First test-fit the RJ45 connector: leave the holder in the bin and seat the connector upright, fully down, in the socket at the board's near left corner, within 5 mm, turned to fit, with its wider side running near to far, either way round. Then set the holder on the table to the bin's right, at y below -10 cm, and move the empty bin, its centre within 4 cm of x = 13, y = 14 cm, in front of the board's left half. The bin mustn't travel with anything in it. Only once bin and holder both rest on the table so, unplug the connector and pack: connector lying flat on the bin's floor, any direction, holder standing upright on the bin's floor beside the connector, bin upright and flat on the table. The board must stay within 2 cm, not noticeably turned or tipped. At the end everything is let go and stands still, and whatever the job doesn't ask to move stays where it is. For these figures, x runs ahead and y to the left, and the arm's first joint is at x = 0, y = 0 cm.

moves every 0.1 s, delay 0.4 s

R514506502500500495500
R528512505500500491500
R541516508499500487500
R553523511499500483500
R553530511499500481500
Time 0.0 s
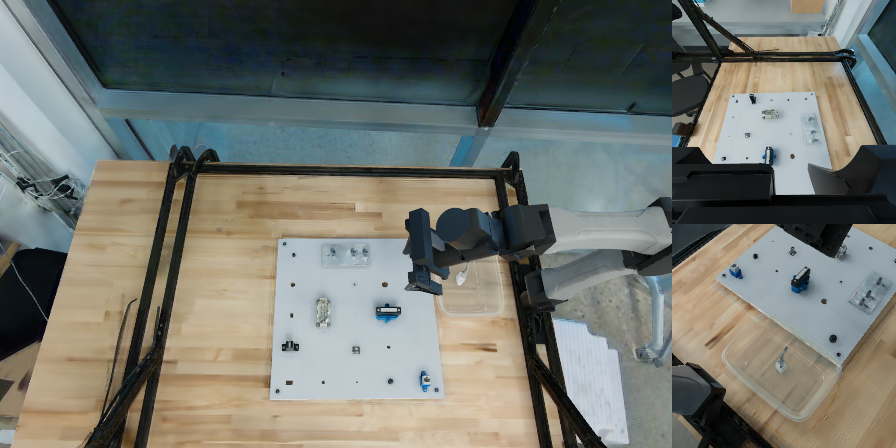C564 R540705323428569502501499600075

R557537510499499478500
R559539509499499476500
R554536508499499478500
R554534507499499479500
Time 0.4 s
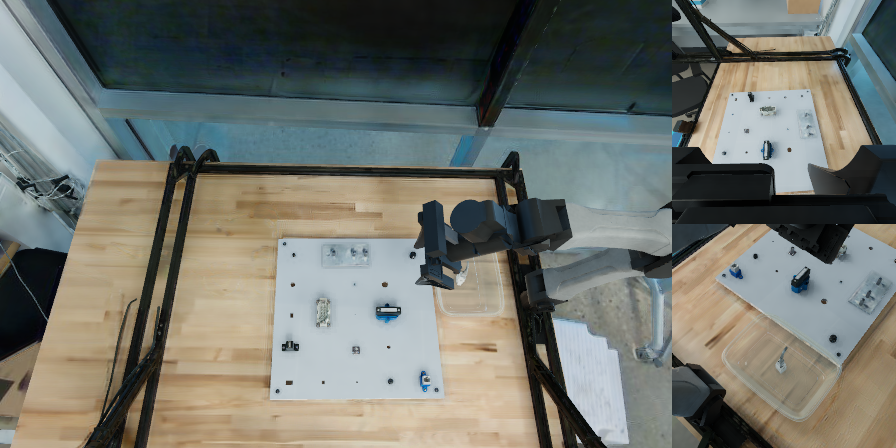C564 R547703326429570503504499600075

R554534507498499480500
R554535508498499482500
R553535507498498484500
R541530502497497487500
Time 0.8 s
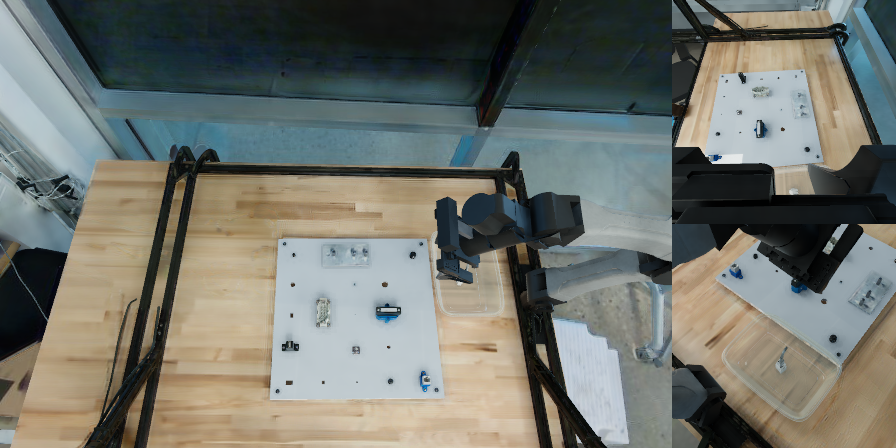C564 R558707330437578505506498600075

R536528499497497487500
R532528498497497488500
R533529498497497488500
R532527498497498488500
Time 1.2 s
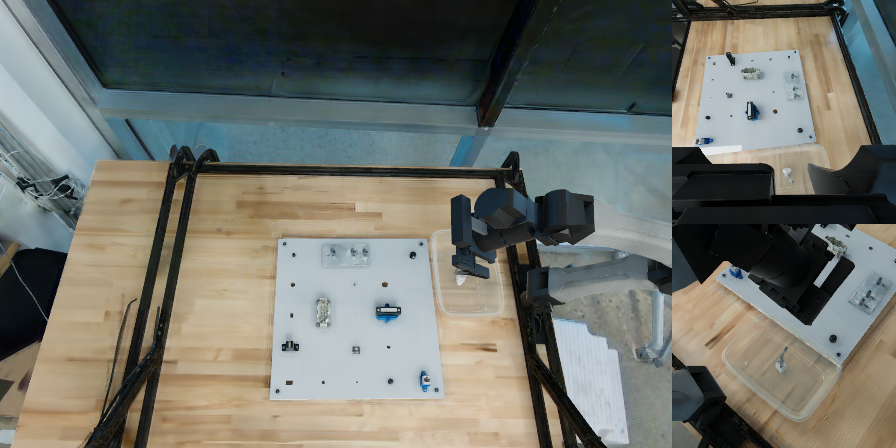C564 R570712334443582507509497600075

R528524497496498489500
R525523496496499489500
R524523496496499489500
R524523496496499489500
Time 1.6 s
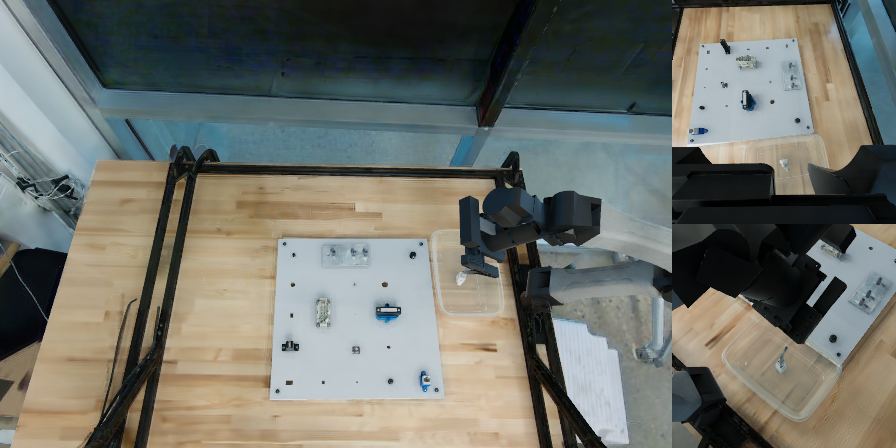C564 R576715335446584507509497600075

R524522496496500490500
R524522496496500490500
R522521495496500490500
R519520494495499490500
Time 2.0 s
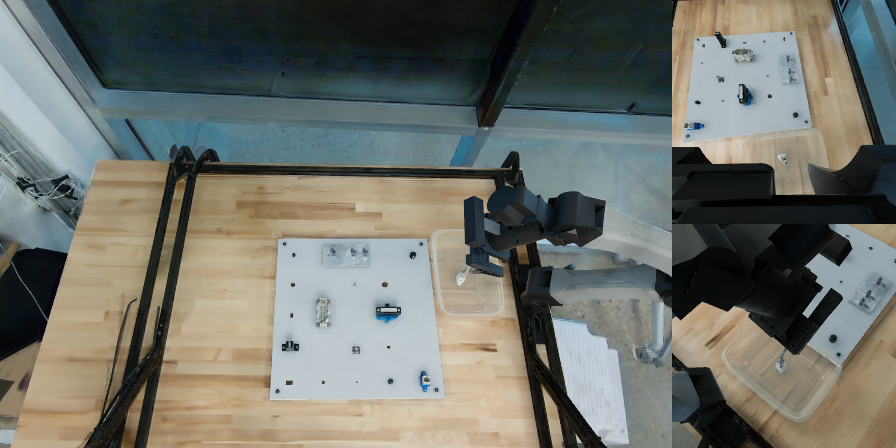C564 R579717336447584508510497599075

R517519493495498491500
R516518493495498491500
R516518492496498491500
R515517493496498491500
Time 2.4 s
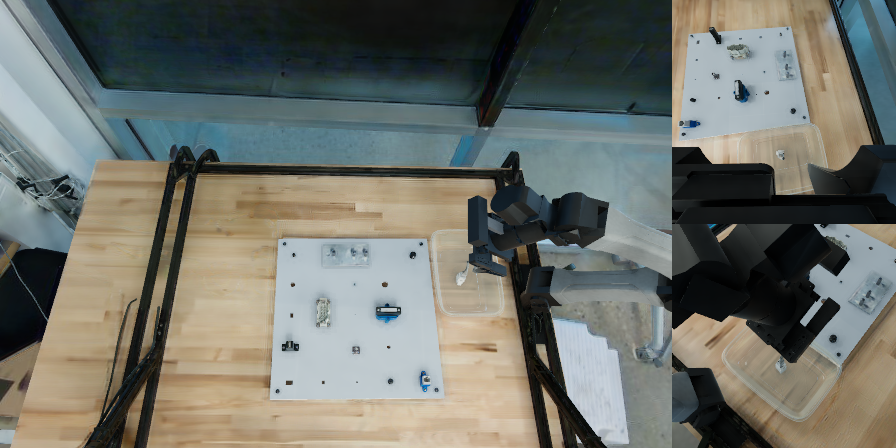C564 R581718337448585509512496599075

R514514494496499492500
R509508496497499495500
R504504498499500497500
R501502499
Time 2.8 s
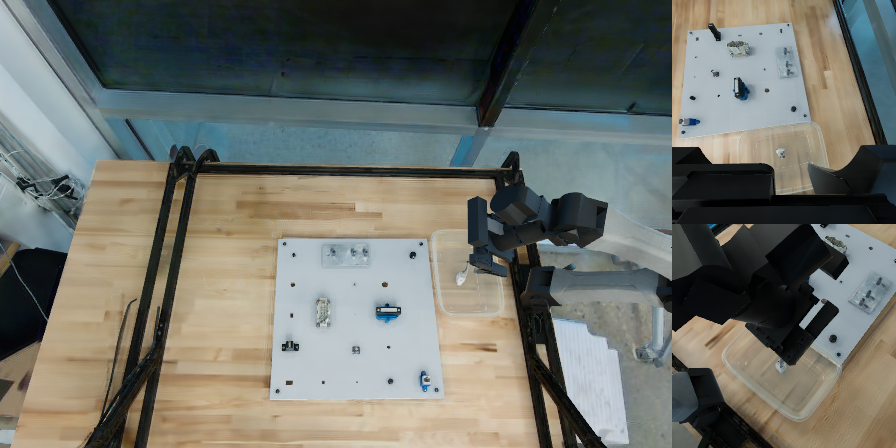C564 R582720337450586508511497599075

hold
hold
hold
hold
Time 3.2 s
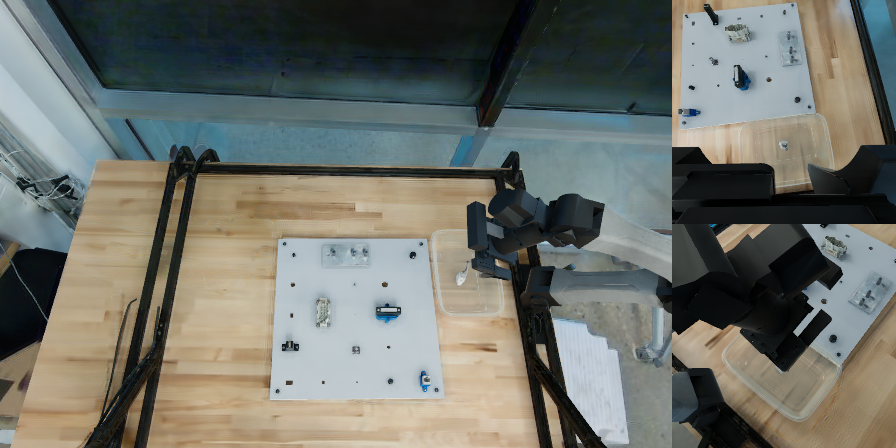C564 R585722336454589505510500599075

hold
hold
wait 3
R495508502501502505500
R492516504502503510500
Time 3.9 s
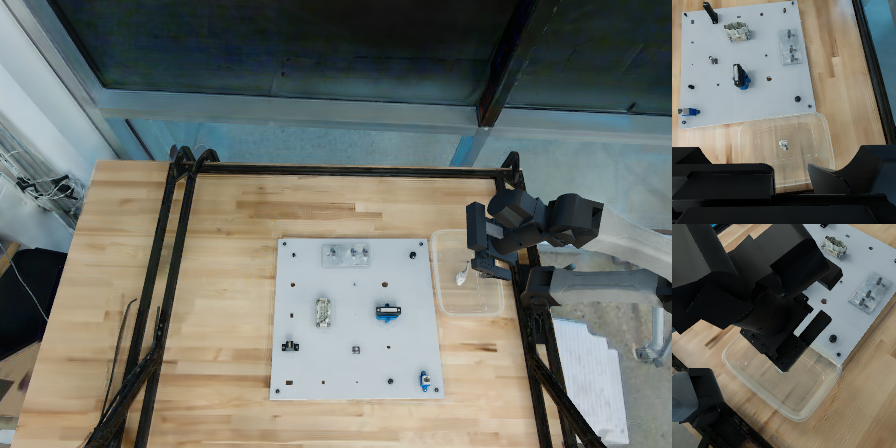C564 R585722336455589505510500599075

R493523505503505513500
R490518506504505515500
R487510507504505515500
R488506508503505513500
R490503508503504511500
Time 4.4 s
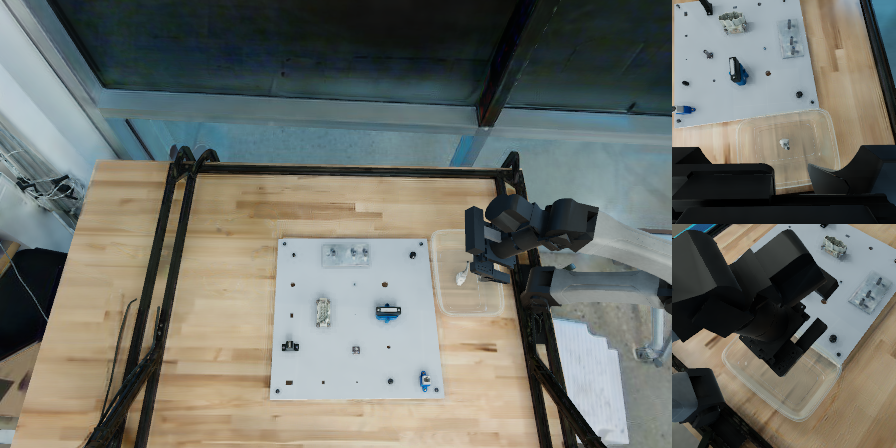C564 R587728335456590504512501599075

R492502507503503509500
R493501505502502508500
R493500504502502507500
R494500504502502507500
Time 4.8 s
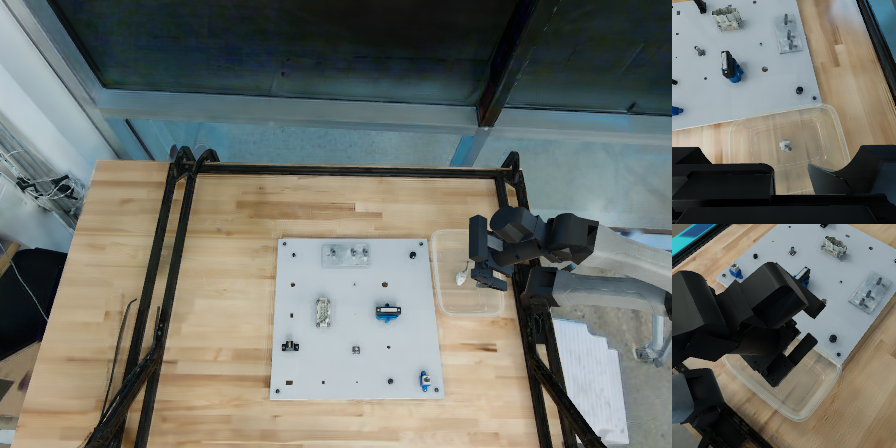C564 R588735334450586507515500599075

R494500504502502507500
R494500504502502507500
R493498505502502506500
R492495505502502506500
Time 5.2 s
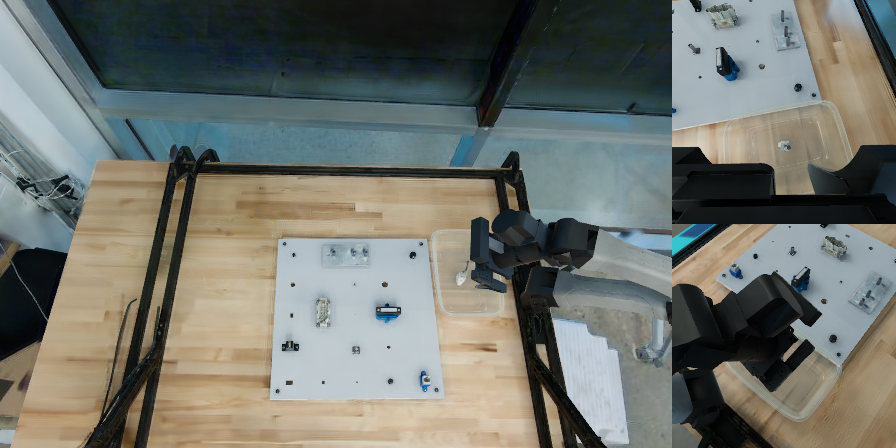C564 R589738334449586509517500599075

R491493506502502506500
R491493506502501506500
R491493506502501506500
R492493506502501506500
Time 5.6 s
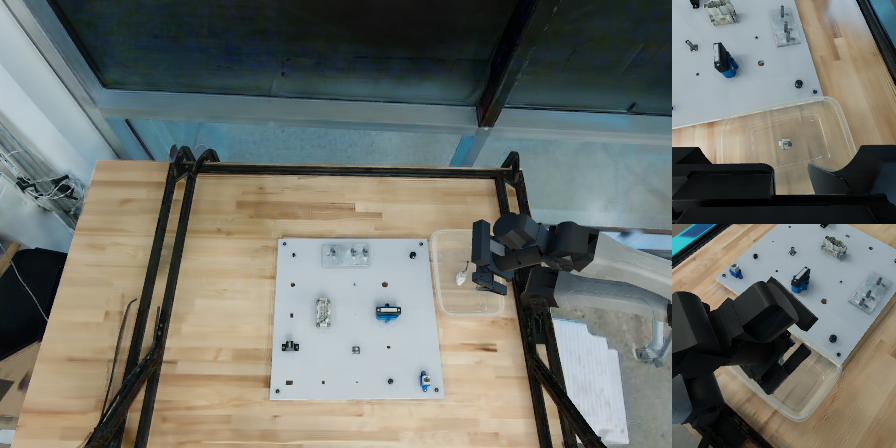C564 R590740334449585509517500599075

R492494504502500505500
R494495502501500504500
R496497500
R498498499
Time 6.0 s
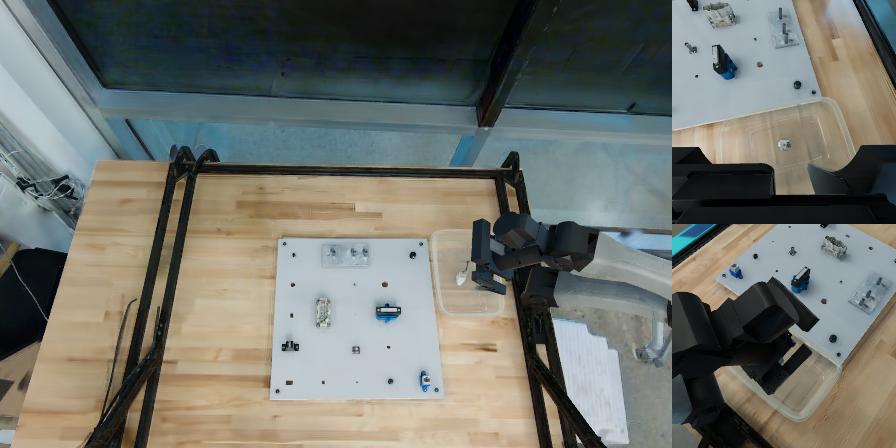C564 R589740335448585510519500598075

hold
hold
hold
R495503501500499502460
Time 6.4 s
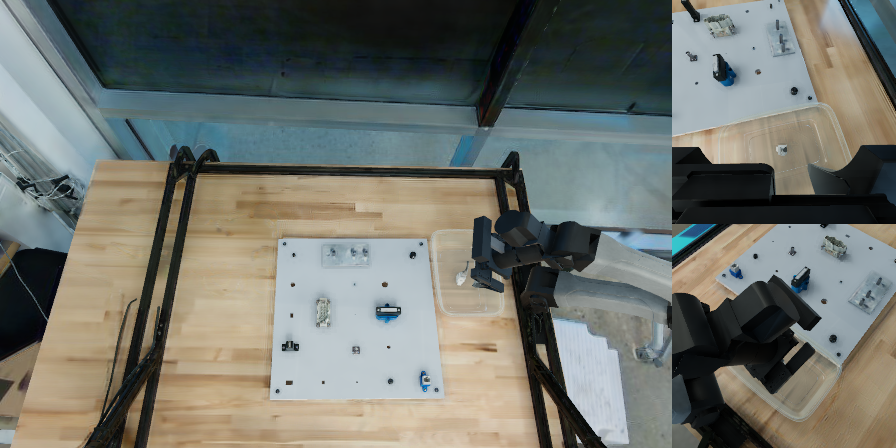C564 R588739336445583512519499598075

R489506504501500503460
R490506504501500503474
R491510503500500501495
R493512502500500501510
